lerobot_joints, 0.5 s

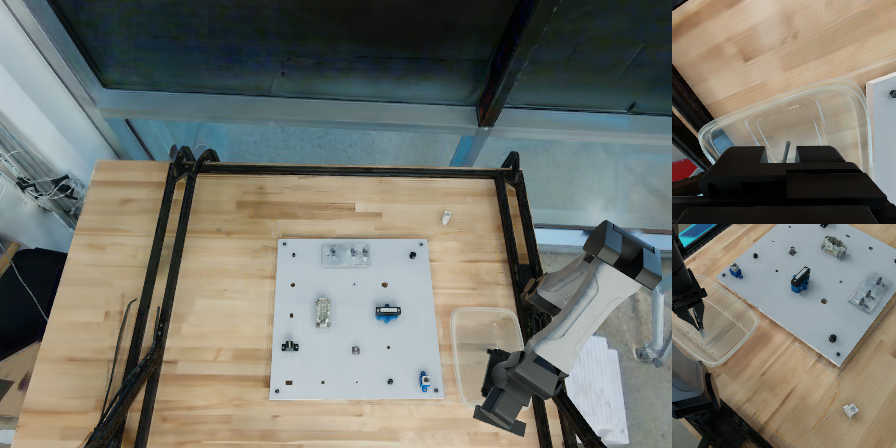R joints 54 89 54 -60 -1 -16, 118 143 43, -7 -7 -100, 94 -34 -4, 6. Camera 499 298 1039, -1 -44 -90, -100 -1 2
{"j1.pos": 53.8, "j2.pos": 89.3, "j3.pos": 53.5, "j4.pos": -59.9, "j5.pos": -0.6, "j6.pos": -16.5, "grip.pos": 9}

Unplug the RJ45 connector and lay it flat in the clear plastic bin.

{"j1.pos": 55.1, "j2.pos": 90.2, "j3.pos": 50.1, "j4.pos": -55.6, "j5.pos": 1.7, "j6.pos": -16.9, "grip.pos": 0}
